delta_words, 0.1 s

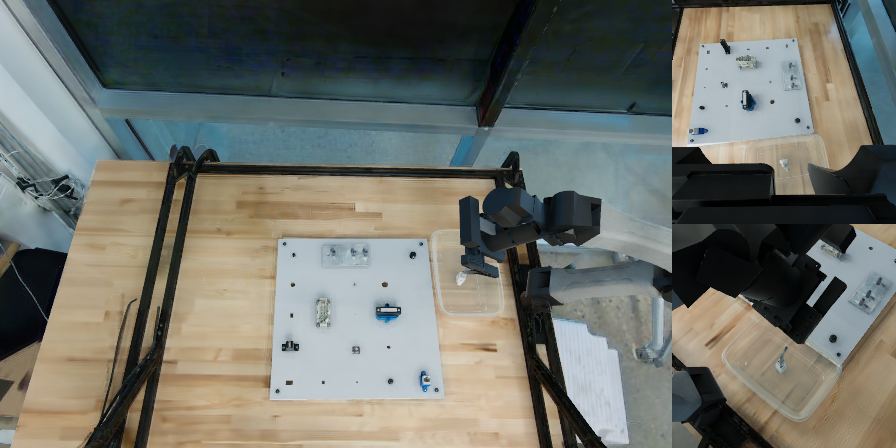R 306 859 346, -55 83 7, 9 -3 100, 74. Camera 1039, 2 90 44, 100 -2 0

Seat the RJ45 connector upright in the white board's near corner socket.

R right 27 down 23 near 3 tipnear 2 ccw 1 tipright 6
